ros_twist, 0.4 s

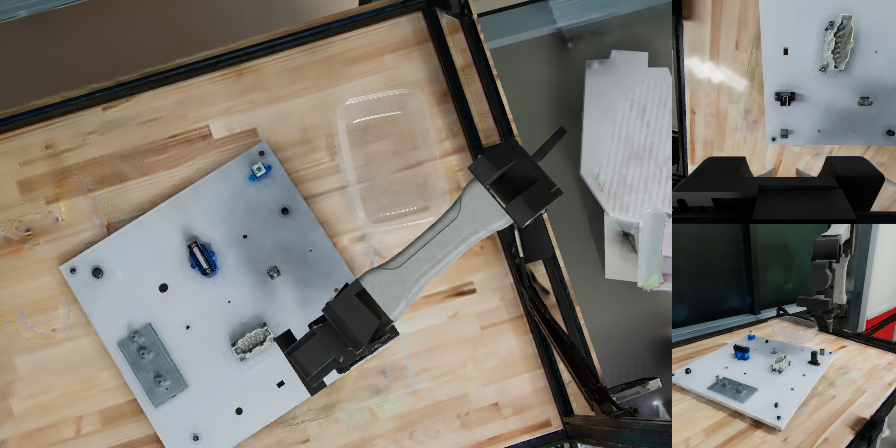R 270 119 118, 1 1 -100, 29 -96 -1, 31. Camera 358 212 1451, -5 -18 -98, -96 29 0

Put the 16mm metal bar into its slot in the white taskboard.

twist: {linear: {x: -0.005, y: -0.001, z: 0.002}, angular: {x: 0.03, y: 0.00, z: 0.02}}
gripper: {position: 0.031}
